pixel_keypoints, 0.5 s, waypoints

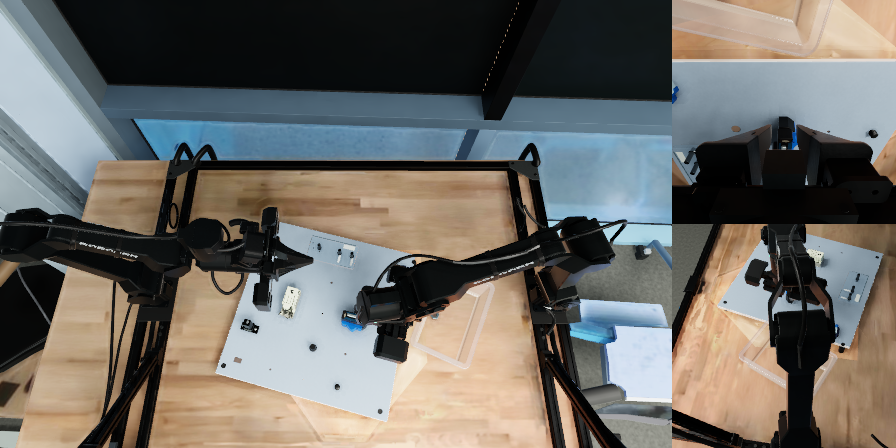R 105 202 948, -22 40 89, -22 87 -45, 24. Camera 1046, -1 -43 -90

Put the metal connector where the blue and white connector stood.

R646586561623597555617627553
